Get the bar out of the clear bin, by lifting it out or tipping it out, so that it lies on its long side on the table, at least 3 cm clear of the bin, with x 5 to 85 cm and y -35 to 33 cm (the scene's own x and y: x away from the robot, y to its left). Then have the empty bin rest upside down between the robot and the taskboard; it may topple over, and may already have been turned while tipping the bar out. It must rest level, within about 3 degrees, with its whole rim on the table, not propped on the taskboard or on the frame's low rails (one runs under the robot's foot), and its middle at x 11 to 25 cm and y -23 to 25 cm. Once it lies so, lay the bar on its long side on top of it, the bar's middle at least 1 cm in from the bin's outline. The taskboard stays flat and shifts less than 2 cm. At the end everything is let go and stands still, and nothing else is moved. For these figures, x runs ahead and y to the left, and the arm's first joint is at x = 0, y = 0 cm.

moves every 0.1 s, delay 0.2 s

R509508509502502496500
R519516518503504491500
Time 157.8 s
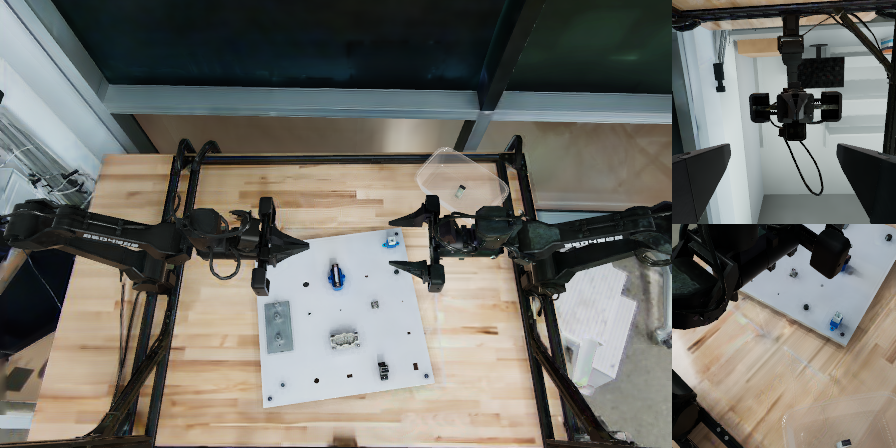C565 R521697328400509504495496400080

R523521523504506489500
R523521522503506489500
R523519524503507489500
R522519523502506489500
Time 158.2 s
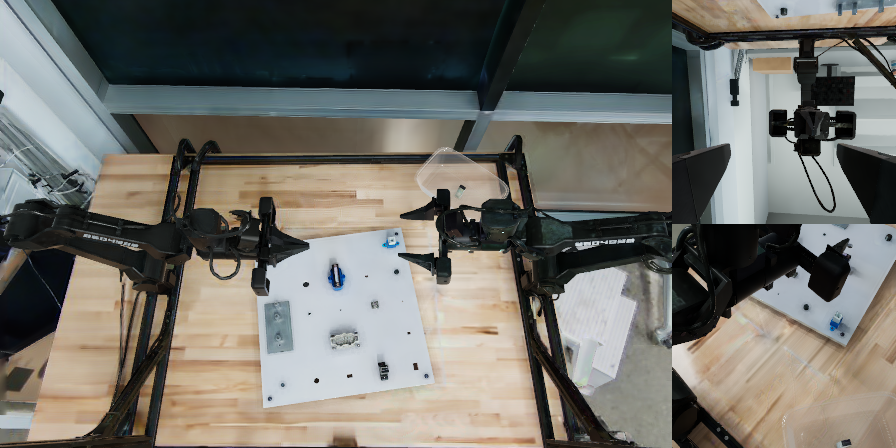C565 R528702335402519511489500401080

R522519523502507489494
R523520524501508489494
R522519523500507490500
R522519523500508490491
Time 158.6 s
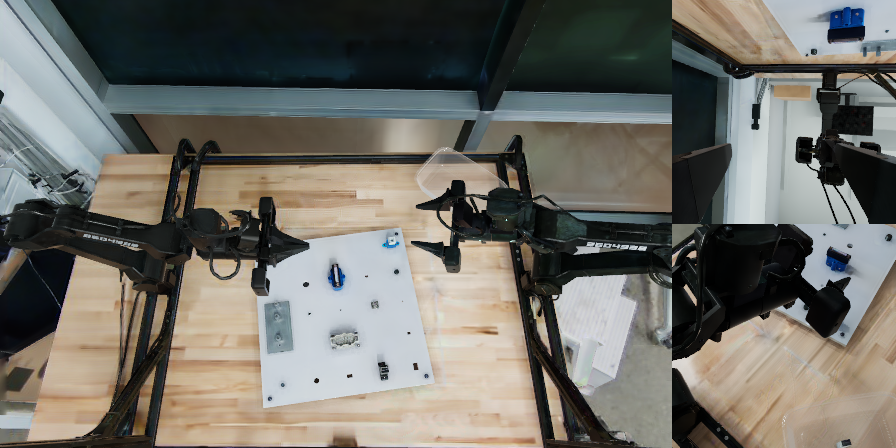C565 R537709345408533520480505402076

R522519523499508490492
R521518522499508490495
R522517522498509491491
R522517522498509491491
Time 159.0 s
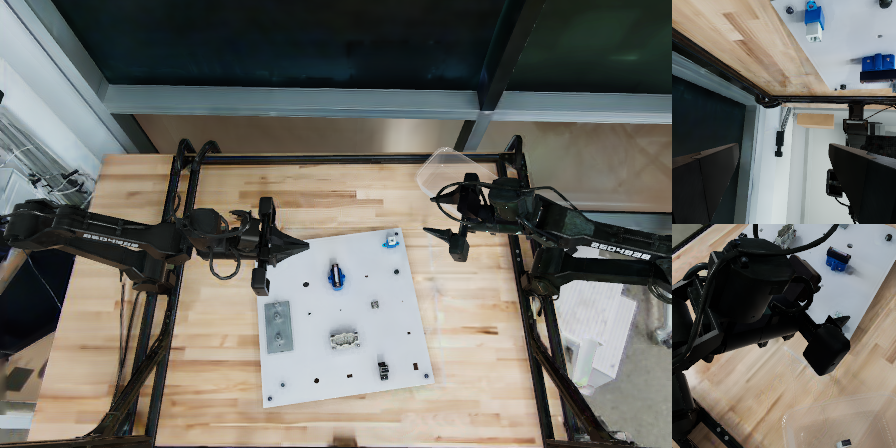C565 R546717354416545530470508405067

R521517521498509492495
R522517520497508492491
R524519521496509491492
R522517520496509492495
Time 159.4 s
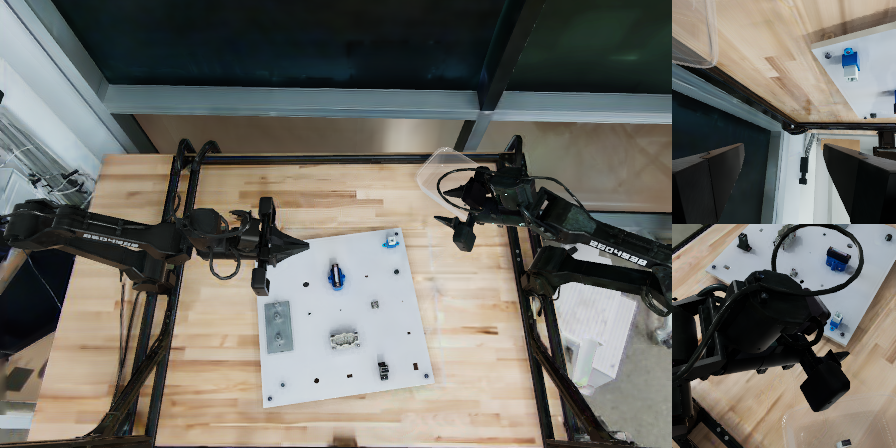C565 R555723363426555538460510409058

R522517519495509493491
R524518521494509493491
R523517519494509493495
R523517518494509494500
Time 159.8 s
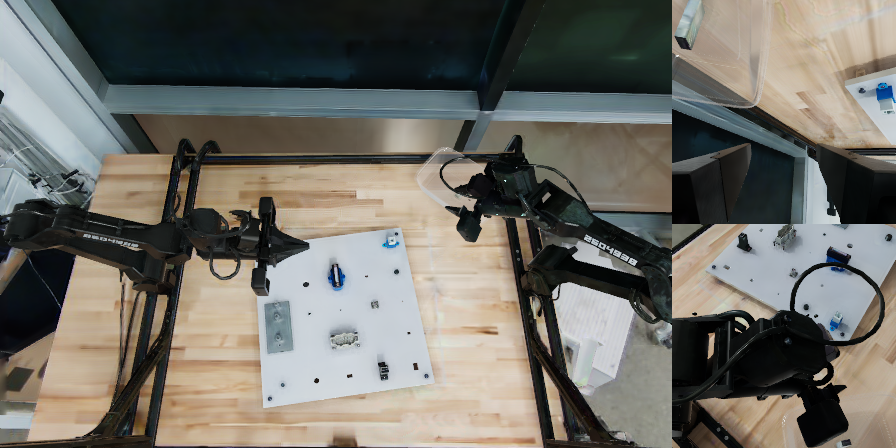C565 R565730371438565543449509414046

R524518518494509494500
R524517518494508495500
R514510510496504497500
R511509508496504498500
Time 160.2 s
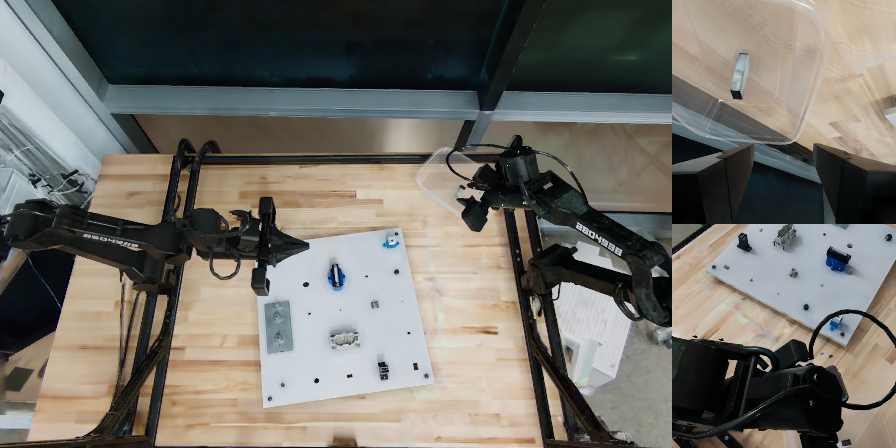C565 R574737378449574544440506421044

R512510508496504498500
R513510508496504498500
R510507506497503498500
R507506504497502499500
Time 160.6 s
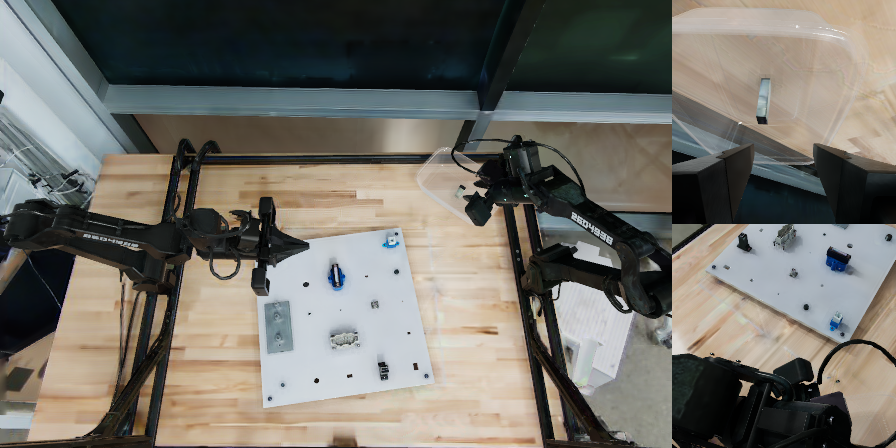C565 R579741381454578543435504424044

R506504504498502499500
R505504503
R504504503499501499500
R505504503498501499500
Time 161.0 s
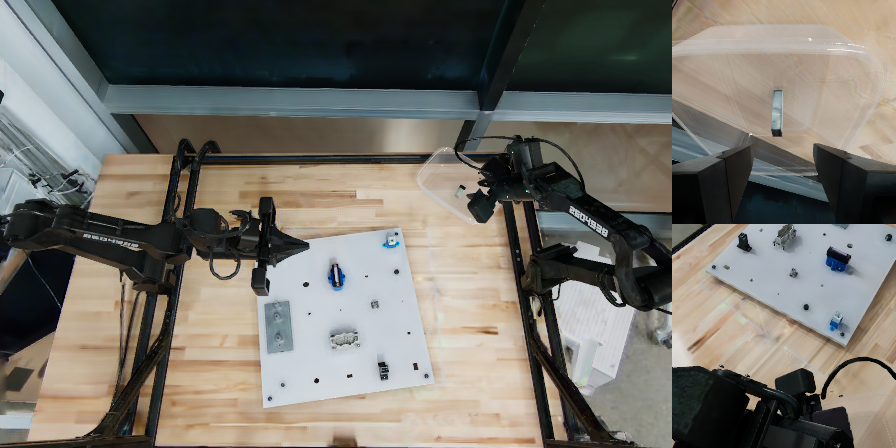C565 R582743383457580542433502426044

R505503503498502500500
R504503502
R502503501
hold
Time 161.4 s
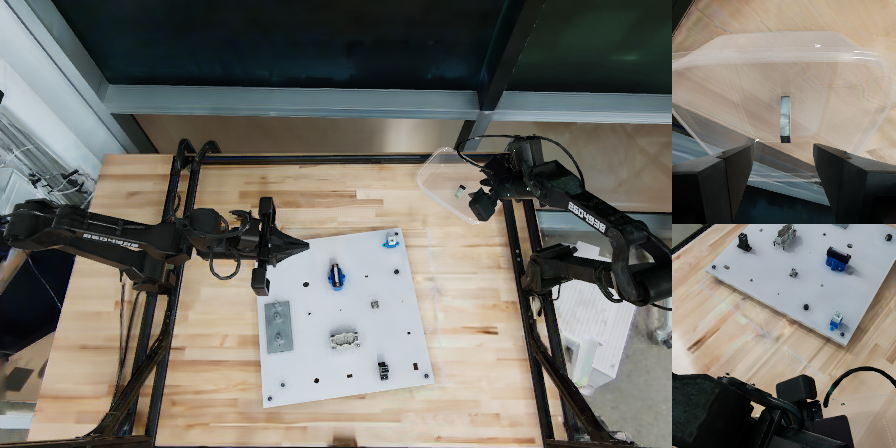C565 R584744384458581541432501427044

hold
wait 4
R493506506500498500500
R487511510499497500500
R485511511499497500500
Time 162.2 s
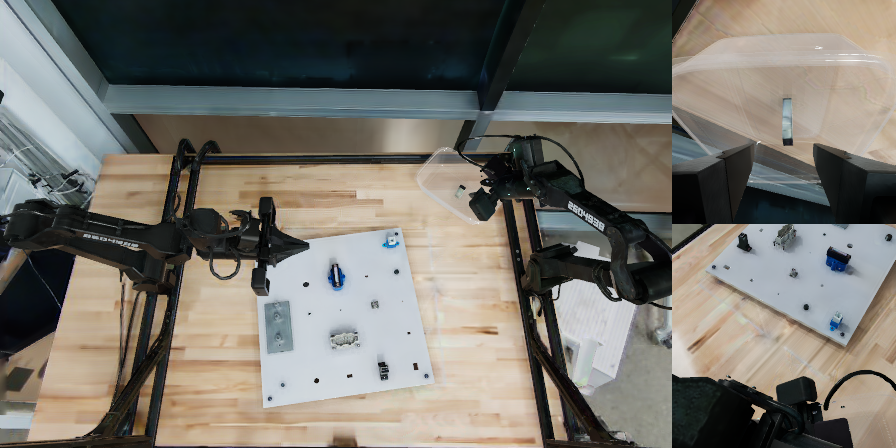C565 R584745385458581540432501427044

R488509510500497500500
R491507508
R495504504
R497504502
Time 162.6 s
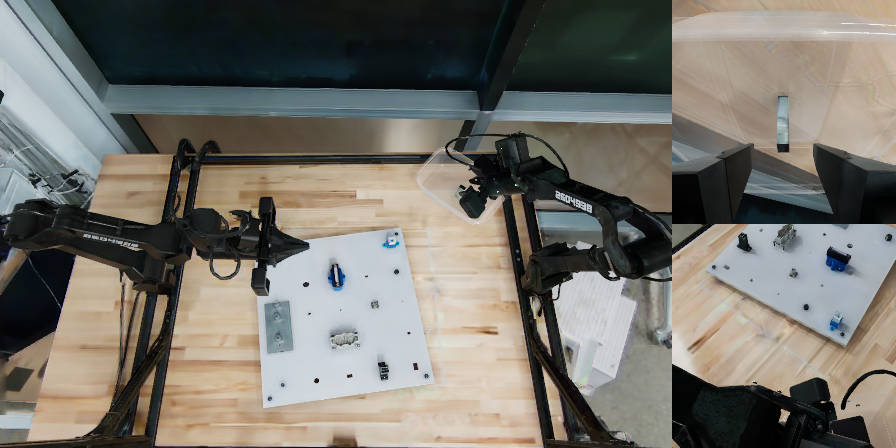C565 R579749388456582538435500424044

R499506502
R499507502
R499506501500499500500
R499506501
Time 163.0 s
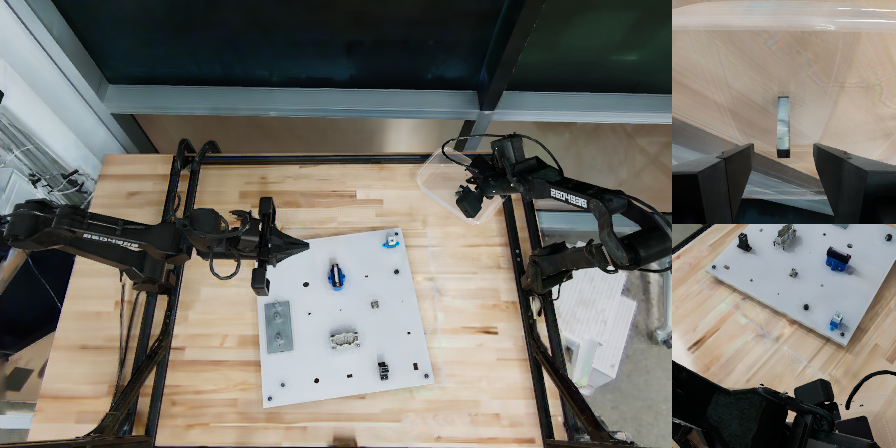C565 R578751389456582538435501424044

R499506501
R499506500
R500503500
hold
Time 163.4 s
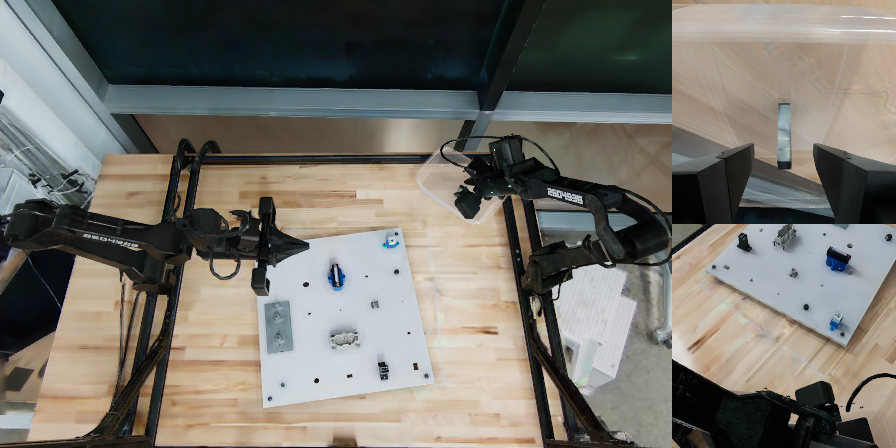C565 R577754390456582537436500423044

hold
hold
R500500500500500500460
R499500500500500500460
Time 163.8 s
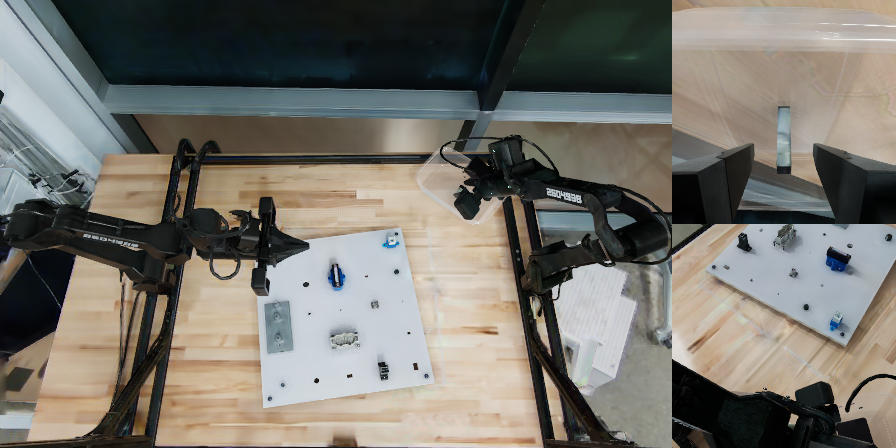C565 R577754390456582537436500423044

R500500500499500500469
R500500500500500500489
R500500500500500500491
R500501499500500500491
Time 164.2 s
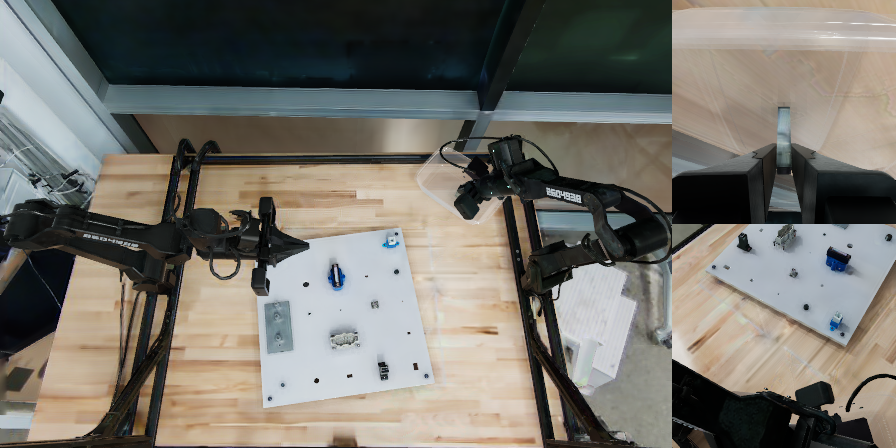C565 R577754390456582537436500423009

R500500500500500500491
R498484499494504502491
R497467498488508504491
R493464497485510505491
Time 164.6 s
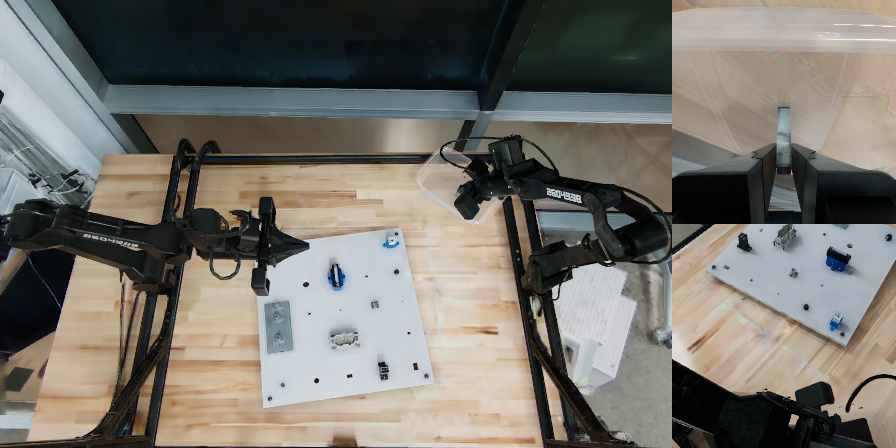C565 R577753390456582537435500424010

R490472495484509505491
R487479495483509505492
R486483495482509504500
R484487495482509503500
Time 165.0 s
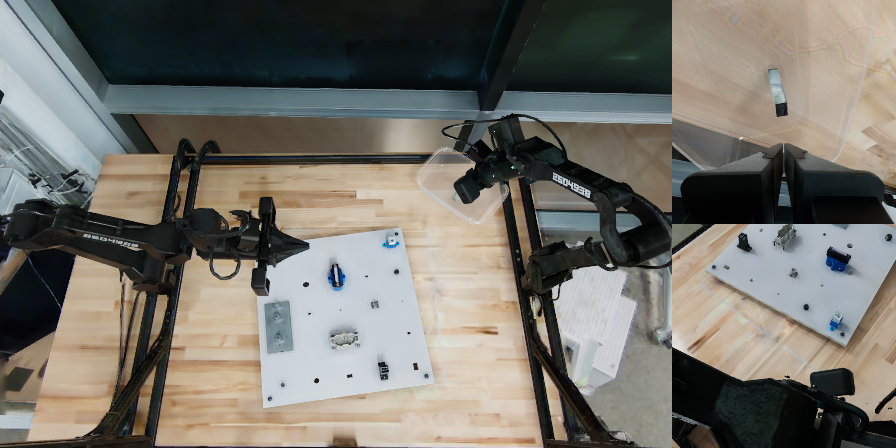C565 R574741389455586525427481435000

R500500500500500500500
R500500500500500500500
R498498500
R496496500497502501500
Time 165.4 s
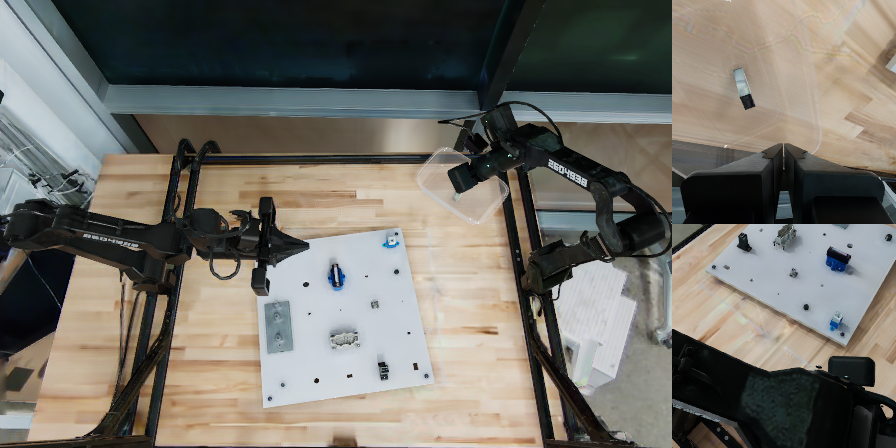C565 R571738387455587517423471443000

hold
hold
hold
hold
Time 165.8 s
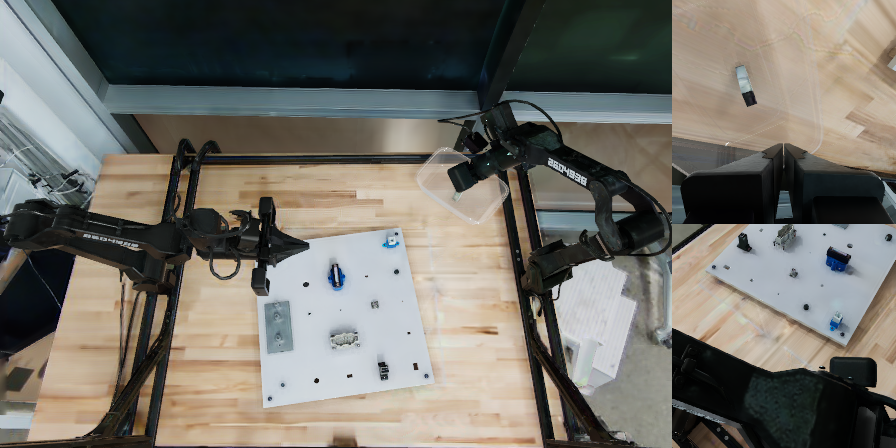C565 R570737387455588516422470445000

R510506495507497498514
R517511491512495497508
R514510493510496497506
R512506495510496497523
R512504495511496498524
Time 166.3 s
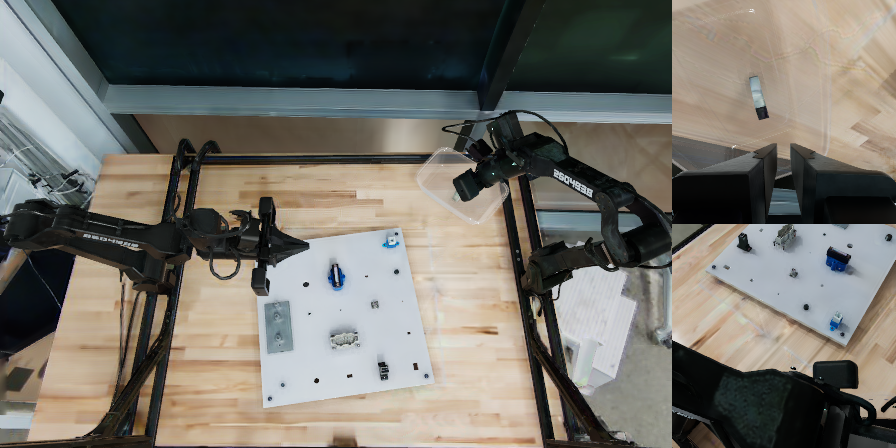C565 R574740385456587522424477439008

R511505495511496497515
R508504497507497498500
R506503498506498498511
R506502499506498498511
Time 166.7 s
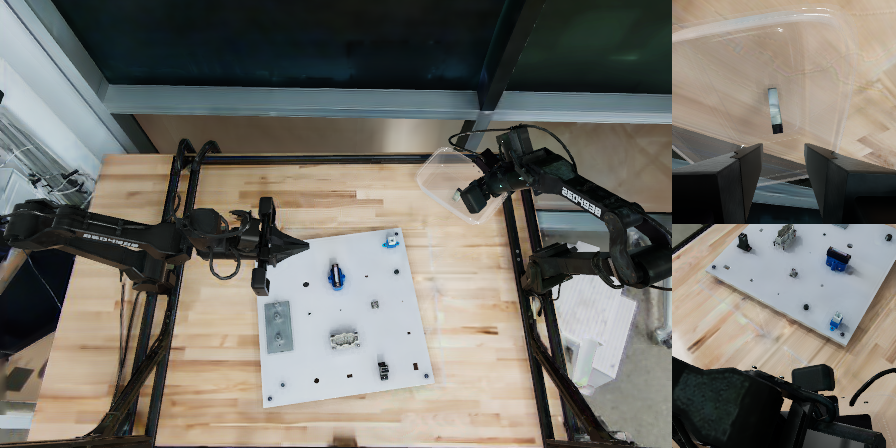C565 R579742383457585531427488433030

R505503498505498498507
R504502498506497499500
R504502498506498499500
R505503498505498498500
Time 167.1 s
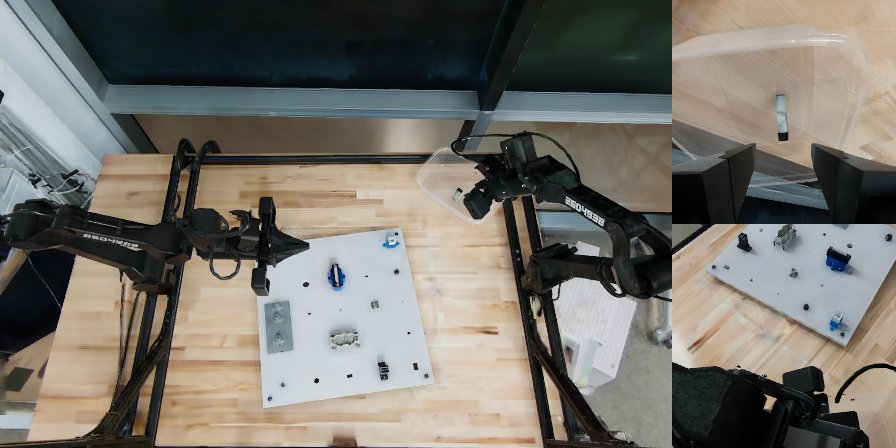C565 R581743382458584535429494430041

R504502499504499499500
hold
hold
hold
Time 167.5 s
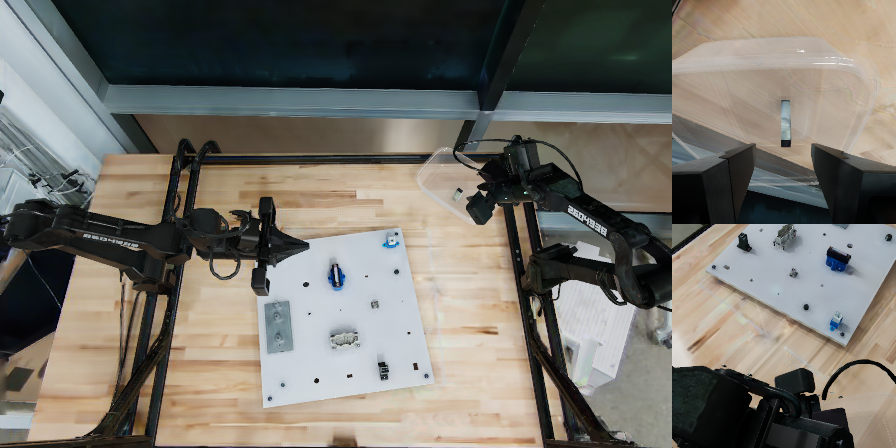C565 R582744381458582540431500427041

hold
R492505507500499500500
R486511511
R486512512500498500500
R489509510
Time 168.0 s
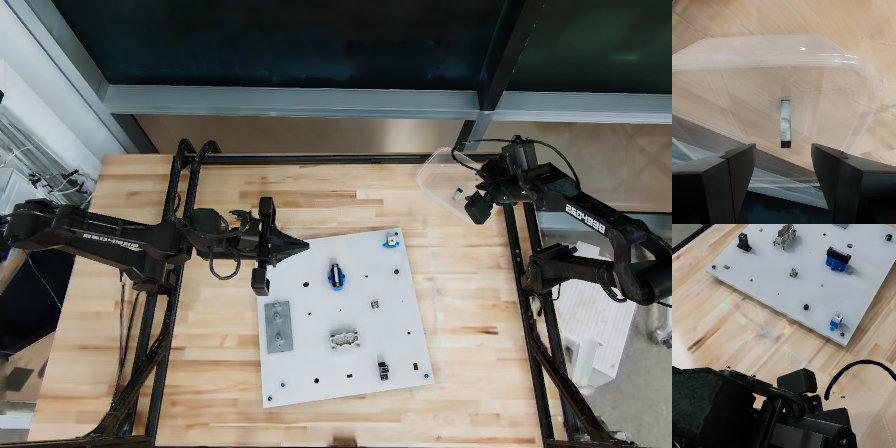C565 R580746383458582539432500427041

R491508508
R495505504
R498505502
R499506501
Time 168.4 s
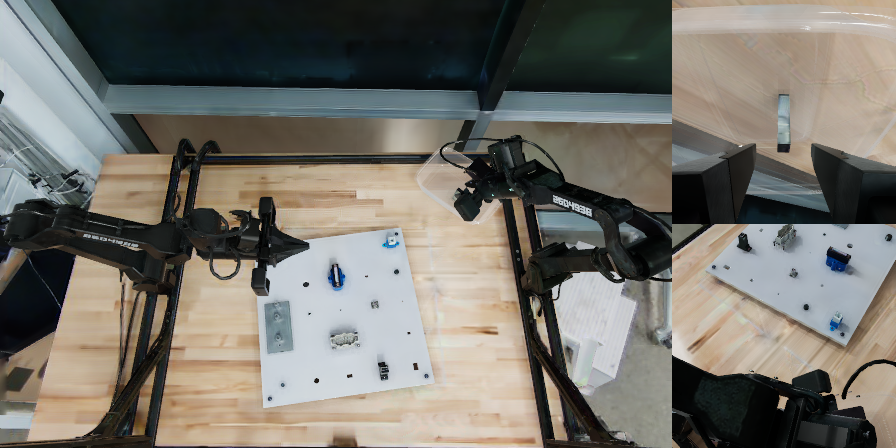C565 R576749386457582539433500426041

R499508501
R499507501
R499507501
R500506501
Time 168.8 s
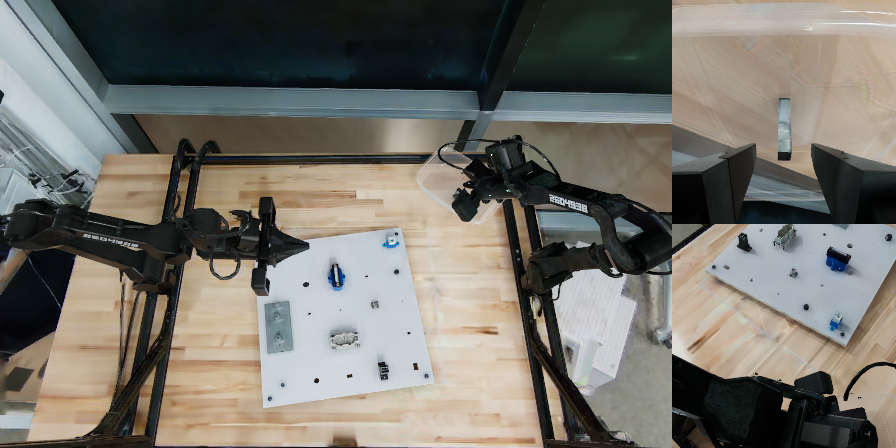C565 R576752387457582539433500426041

R500507500
R500504500
hold
hold
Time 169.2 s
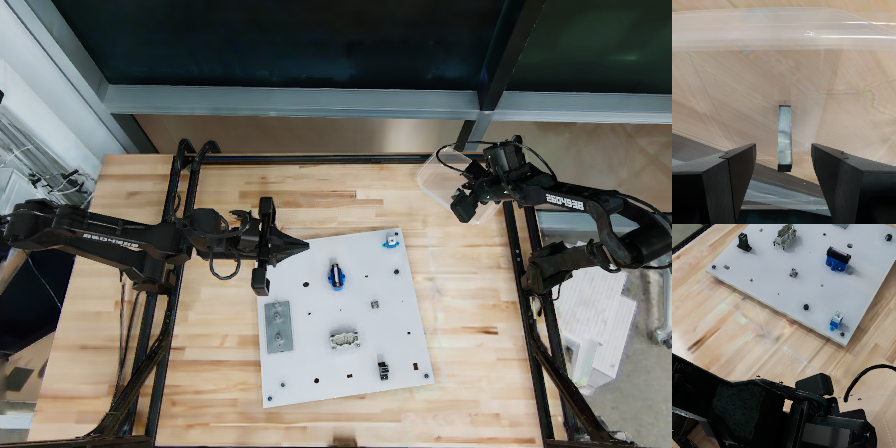C565 R575754387457582539433500426041

hold
hold
R500501500499499500460
R499500500500499500460
R500499500500500500472
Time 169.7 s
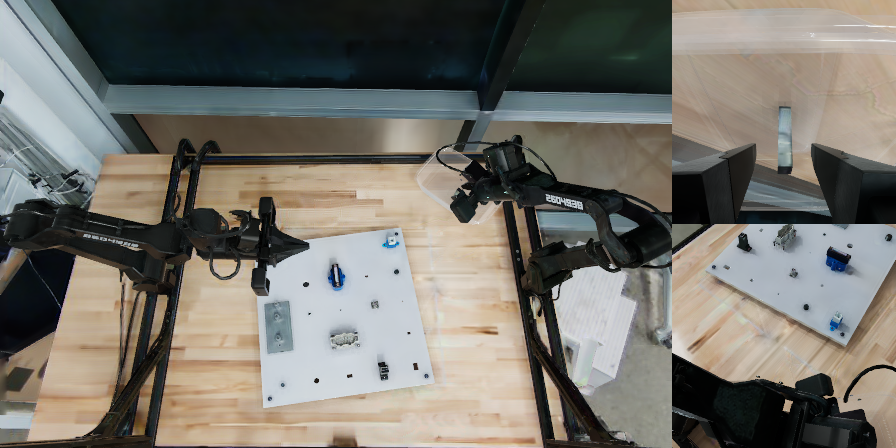C565 R575754387457582539433500426035

R500500500500500500491
R500500500500500500491
R500500500500500500491
hold
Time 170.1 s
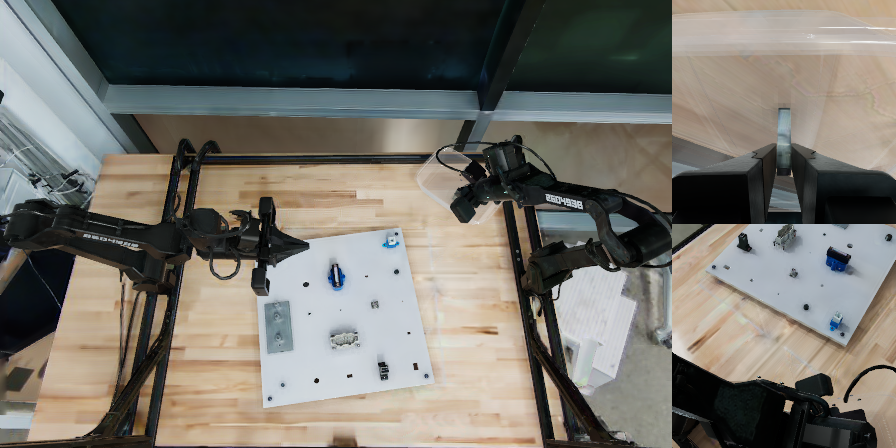C565 R575754387457582538433500426010

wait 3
R499490499494504503491
R499480498488509505491
R497475497486512506491
R496476497485512506491
R493476496485511506491
R492478495484510505491
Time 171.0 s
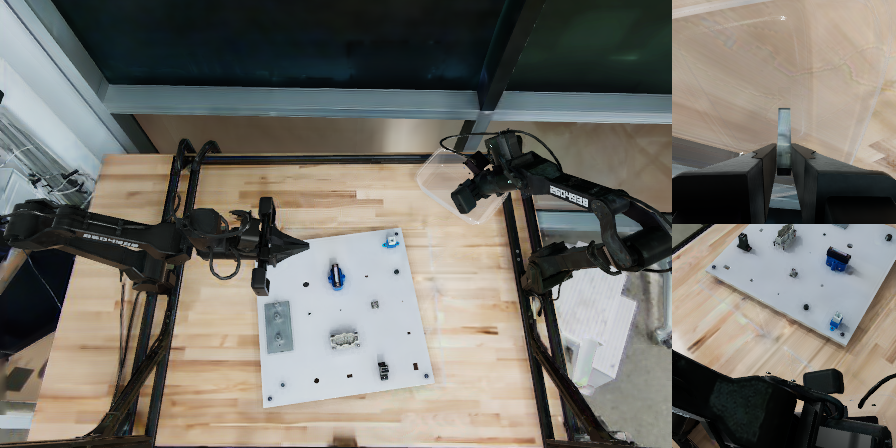C565 R575747386457585531425485436010

R488481494483509504491
R486482494483509504491
R482484492483509504491
R479486492482508503491
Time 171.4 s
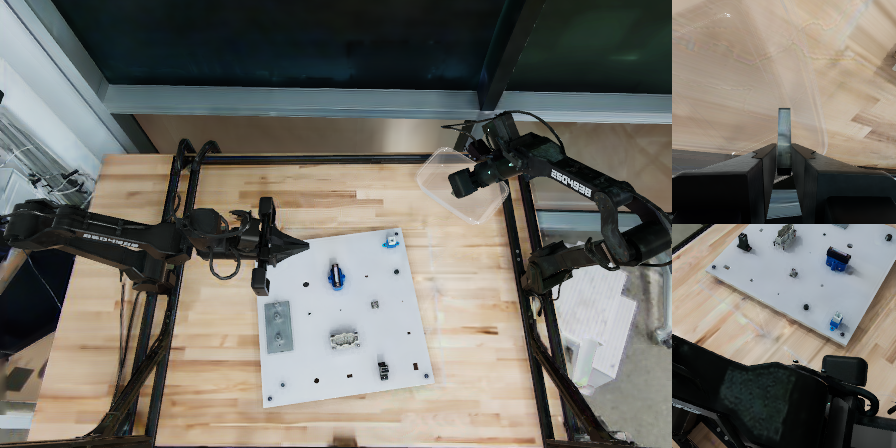C565 R571739384455588518418468452010

R475491491481507502491
R473493491481506501491
R469498490481505499491
R466500491481505498491
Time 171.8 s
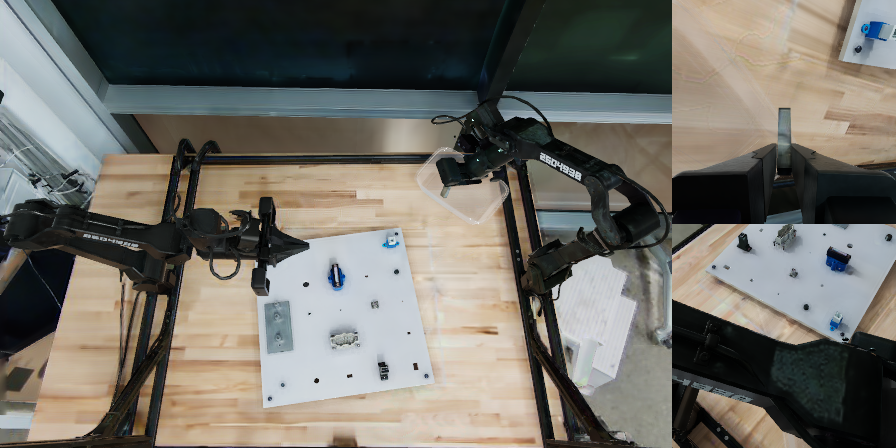C565 R562734381454589501415456472010

R464503492482506498491
R464506492483506497491
R477505495489504498491
R477506496489504497491
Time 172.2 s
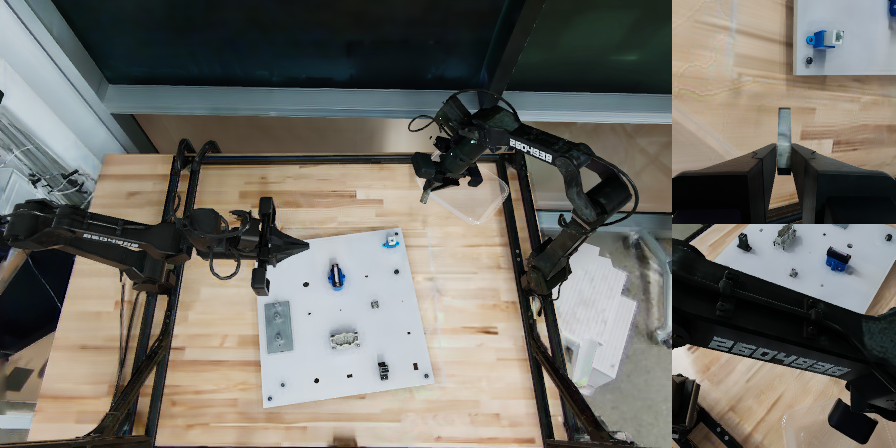C565 R549735377456588482412454490010

R471509496487505496491
R475508495489504496491
R477509497489505496491
R472512498487507495491
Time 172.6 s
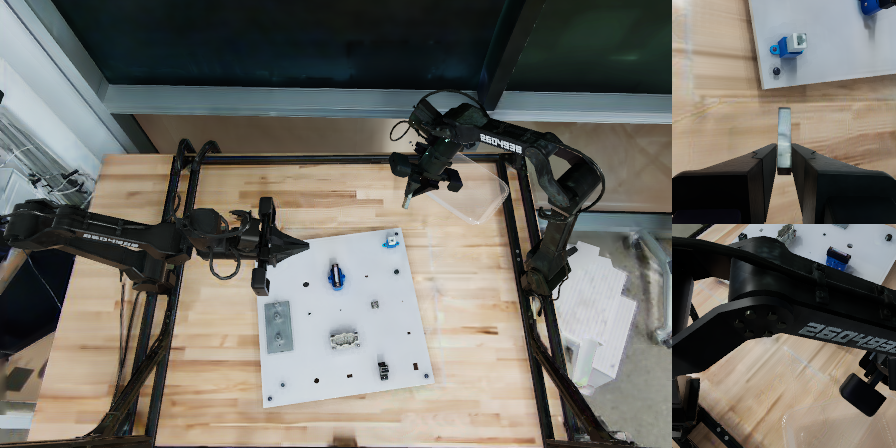C565 R538738375459586471409458504010

R477510497490506496491
R478512498490506495491
R474515499488508493491
R471519499485511492491
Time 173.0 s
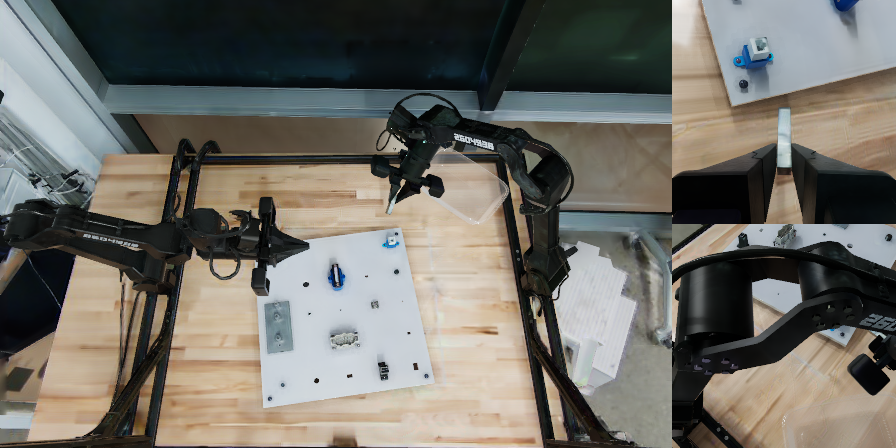C565 R529743374462584461407466517010

R475518499486510492491
R485511501492506495491
R489511500494506495491
R490512500493507495491
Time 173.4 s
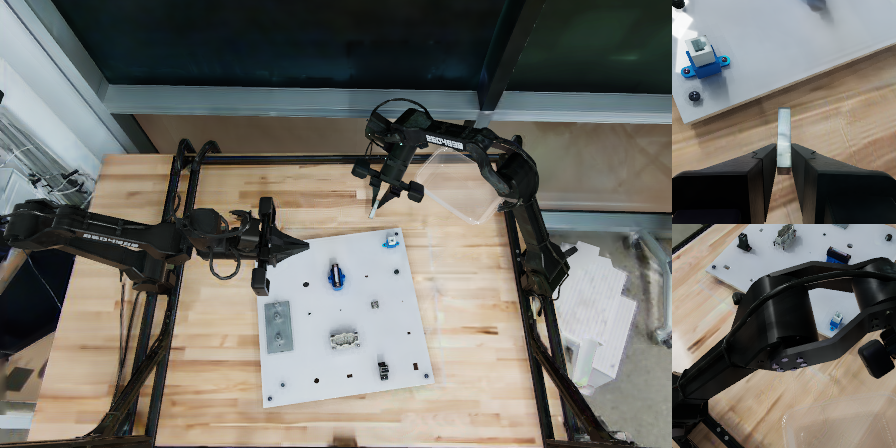C565 R519750374465580452408480533010

R489513501492507495491
R493508500495504497491
R496507500496504497491
R497507500496504497491
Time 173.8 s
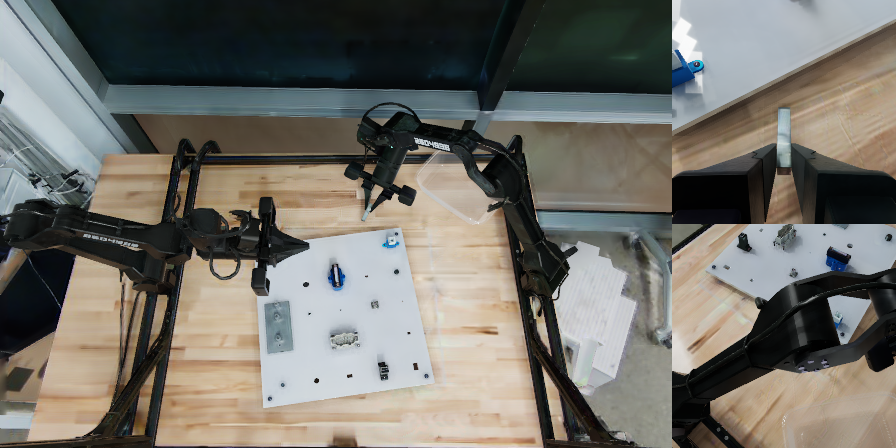C565 R515754374466578448410490542010

R497507501496504497491
R498506501497503498491
R498506501497503498491
R498505501497503498491
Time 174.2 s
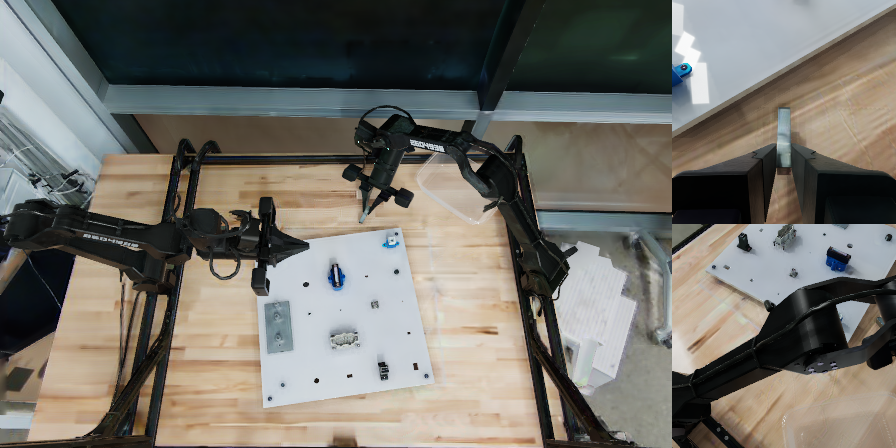C565 R514757374467577446412495547010

R498505500497503498491
R498504500498502498491
R499502500
hold
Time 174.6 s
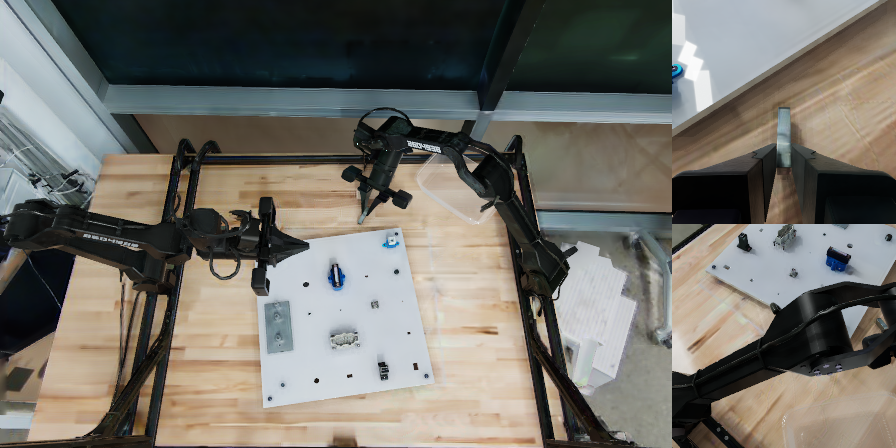C565 R514759374467576444414500550010

hold
hold
R500500500500500500525
R499500500500500500525
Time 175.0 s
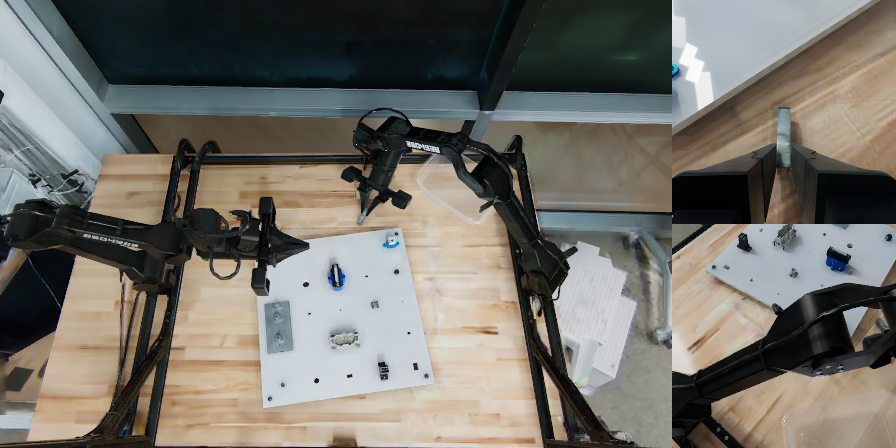C565 R513760374467576444414501551010

R500500500500500500520
hold
hold
hold
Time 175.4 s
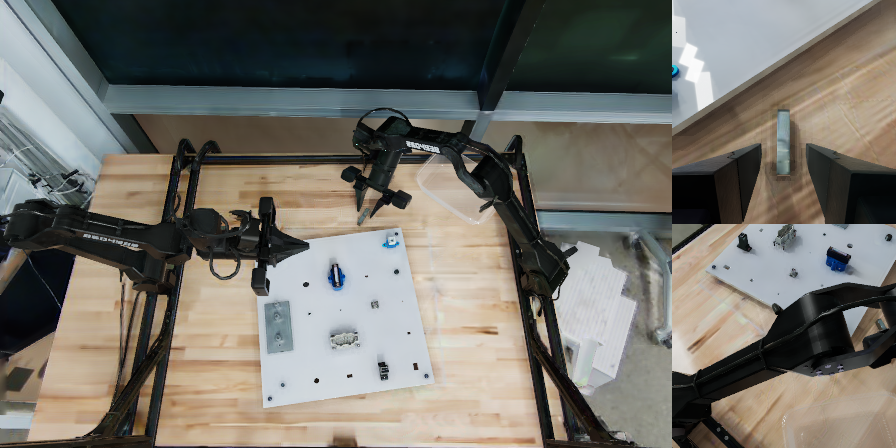C565 R513760374467576444414501551033

hold
R502487500506495504500
R505473499512491507500
R510469500515488509500
R514474499515488508500
R519479499516489508500
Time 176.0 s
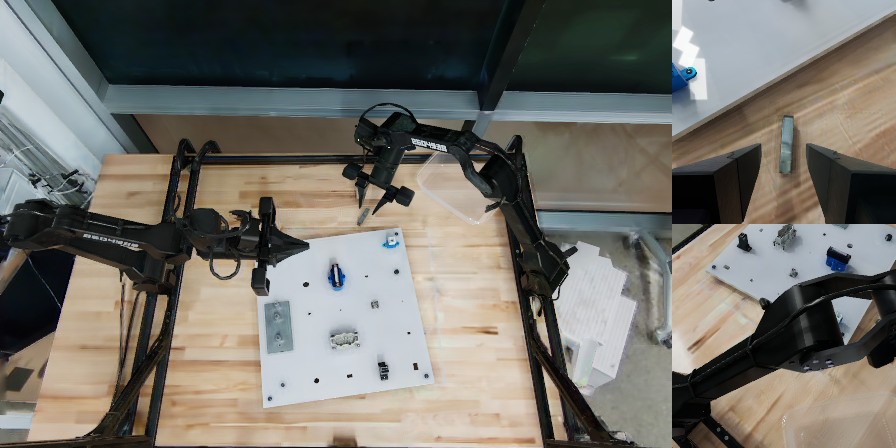C565 R515753373467579449410491544033

R522481499517489508500
R526485499517489507500
R528488499517490506500
R531491498517490506500
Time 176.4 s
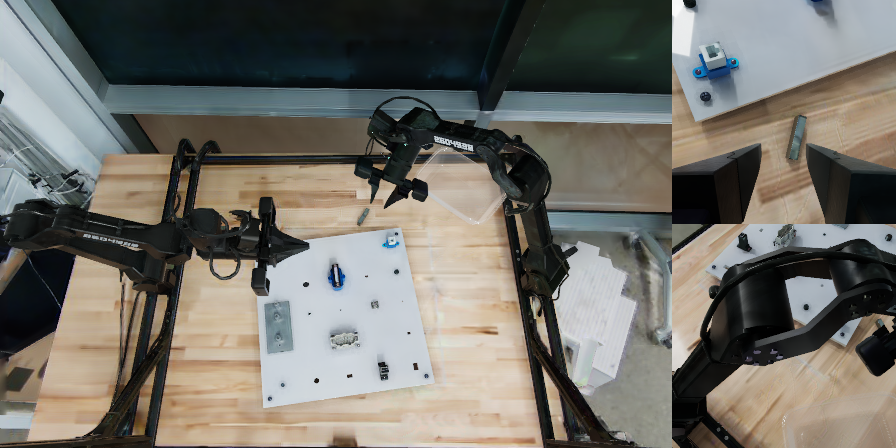C565 R522744373465585461407473524033

R532493498518490506500
R534496498518491505500
R535498498519491504500
R536500497519491504500
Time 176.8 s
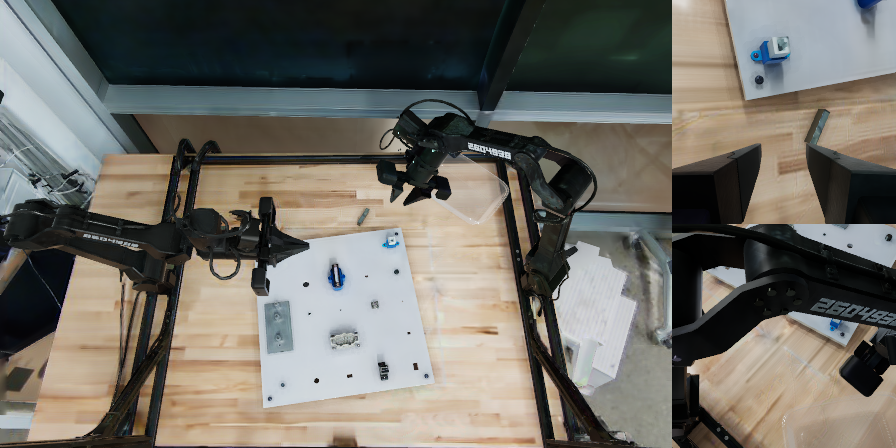C565 R535740372462589476408461503033

R535501497519492503500
R534502497519492502500
R534502498520492502500
R531502498520492501500
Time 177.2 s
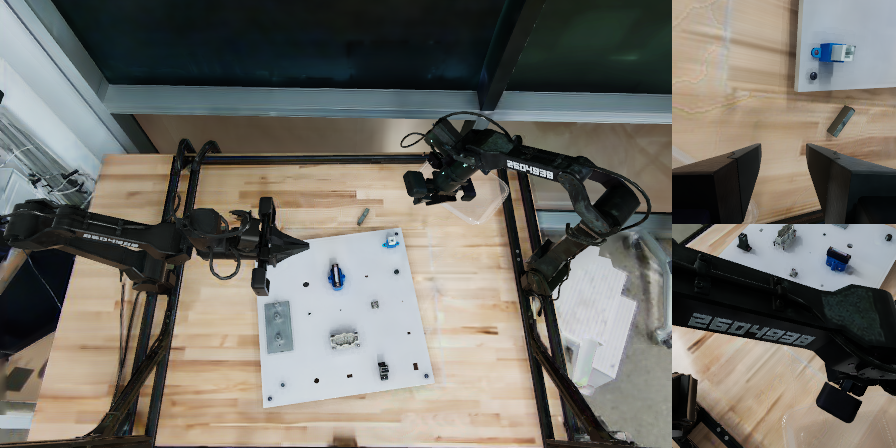C565 R549740371458591495411458482033

R529502498520493501500
R526502498520493500500
R524503498519493499500
R514501499512495499500
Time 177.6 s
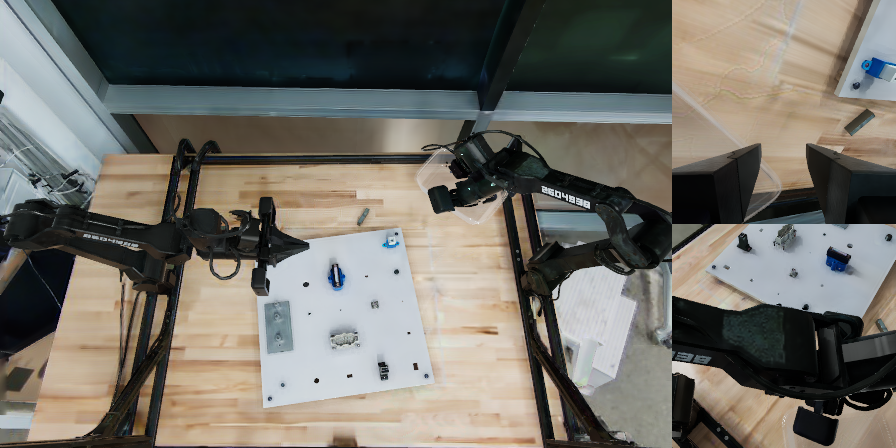C565 R561741370456589515415464461033

R512501500511495499500
R512501499513495499500
R511502499512495499500
R509502499511495498500
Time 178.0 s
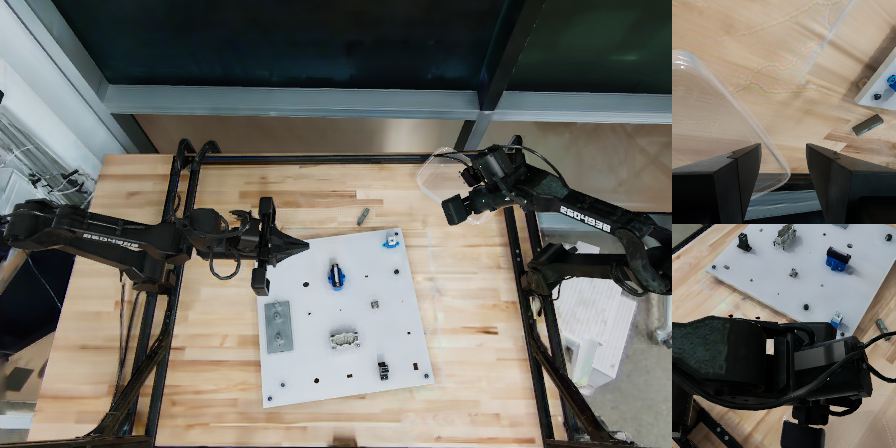C565 R567741370455585527419473448033

R507501500511495498500
R507501499511495498500
R505500500508497499500
R504501500509496498500
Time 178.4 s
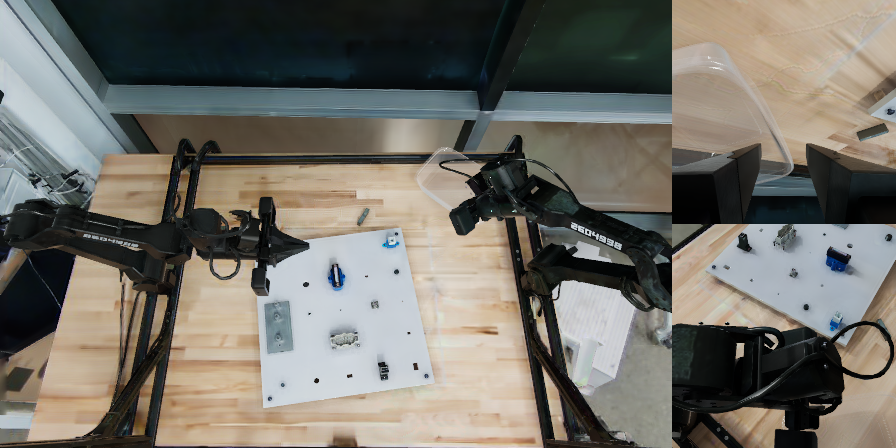C565 R571742370454581537423485439033

R504502500512493498500
R504502500512494497500
R504501501514493497500
R503501500516492496500
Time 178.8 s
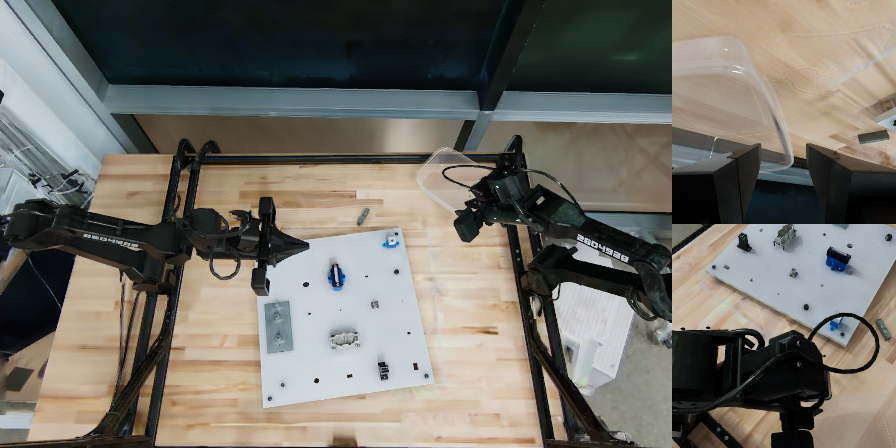C565 R572742370453576545427496431033

R502502501511494497500
R500500500503498499500
hold
hold
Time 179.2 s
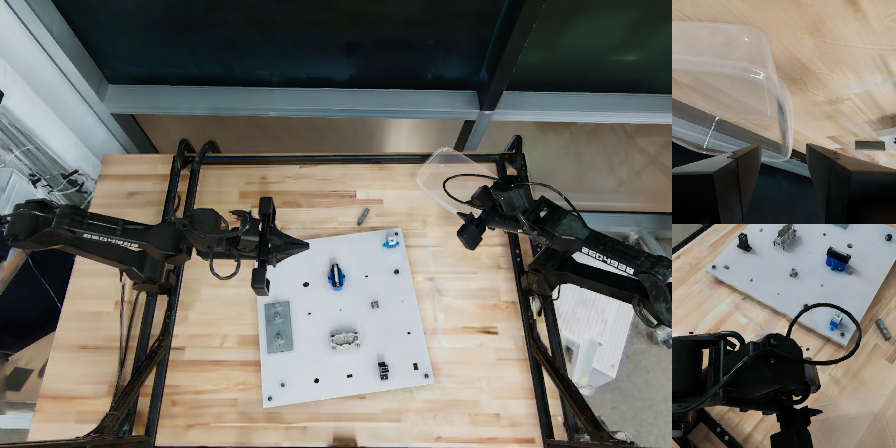C565 R574743370452570553434510426033

hold
hold
R498508501
R498515502500499500500
R498517503
